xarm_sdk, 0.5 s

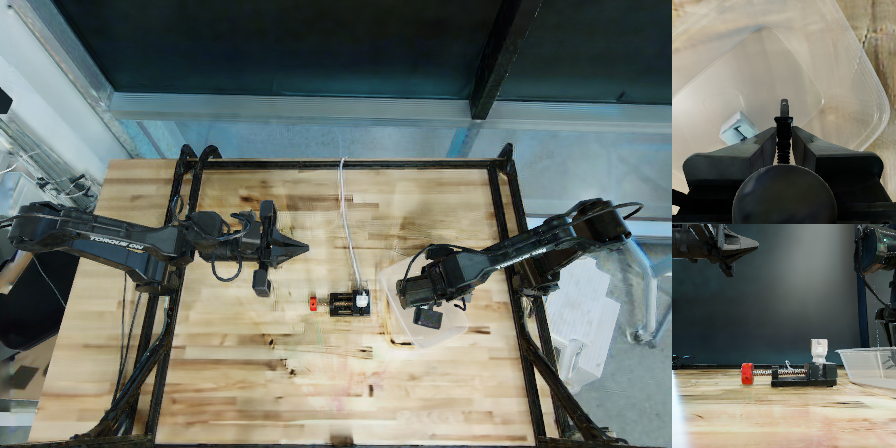R 264 17 52, 8 -24 -97, -23 -95 21, 12. Camera 469 304 1018, 1 -43 -90, -100 -1 -1
arm.set_servo_cartesian([264.1, 16.8, 51.8, 167.6, -7.6, -11.7])
arm.set_gripper_position(132)

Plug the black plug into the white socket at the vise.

arm.set_servo_cartesian([293.1, 25.8, 115.2, 178.7, -22.1, -21.3])
arm.set_gripper_position(0)
